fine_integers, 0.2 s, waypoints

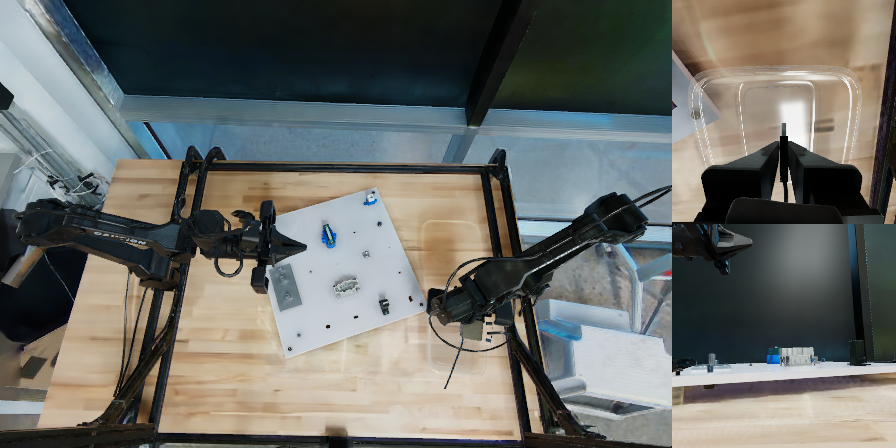R 165 83 67, -1 8 -100, -99 16 3, 8. Camera 467 296 1039, 0 -43 -90, -100 0 0
16480,8323,6710,-20094,23611,1073,755

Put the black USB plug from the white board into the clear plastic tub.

16392,8328,4670,-19987,23621,1079,0
